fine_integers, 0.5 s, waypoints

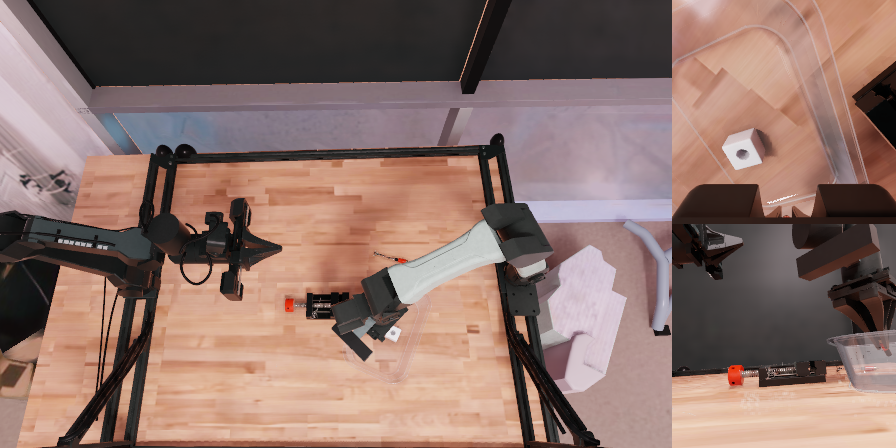R 304 78 56, -7 -4 -100, 70 -71 -2, 8. Camera 427 323 1072, 1 -40 -92, -100 1 -1
30440,7850,5649,28933,11869,-1195,779

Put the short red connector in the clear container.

30608,8362,3379,28767,12089,-972,0
